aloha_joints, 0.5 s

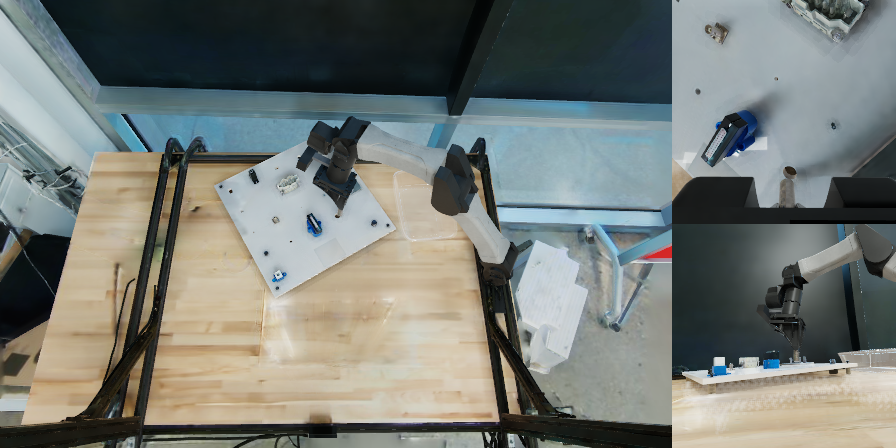R joints -30 135 125 -73 -18 -5, 409 -178 83, 25 21 -94, -36 -88 -29, 13. Camera 445 306 1058, -2 -40 -92, -100 0 2
[-0.520, 2.364, 2.189, -1.281, -0.316, -0.091, 0.18]

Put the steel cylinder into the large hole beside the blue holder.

[-0.512, 2.351, 2.137, -1.217, -0.311, -0.068, 0.00]
